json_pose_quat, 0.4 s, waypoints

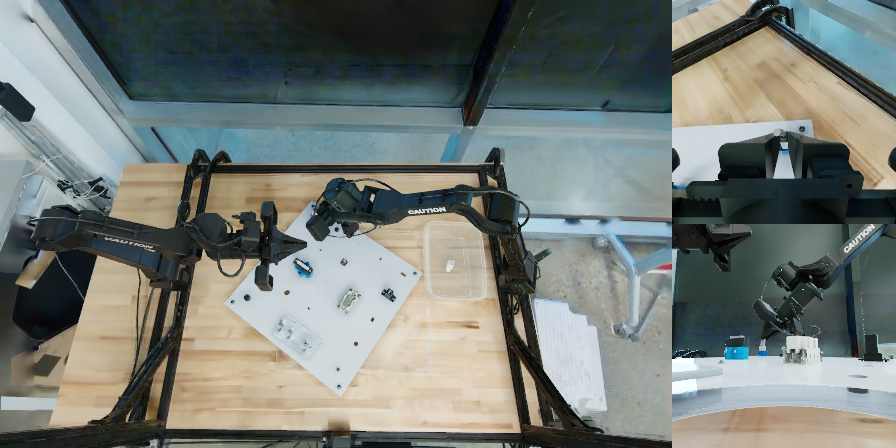R 528 -184 91, 67 -36 -65, -57 -81 -14, 8. Camera 454 298 1027, 2 -42 -91, -100 -2 -2
{"arm": {"position": [0.528, -0.184, 0.091], "rotation": [0.065, 0.858, -0.300, 0.411], "gripper": 0.008}}

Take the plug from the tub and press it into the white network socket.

{"arm": {"position": [0.524, -0.188, 0.087], "rotation": [0.065, 0.864, -0.298, 0.401], "gripper": 0.000}}
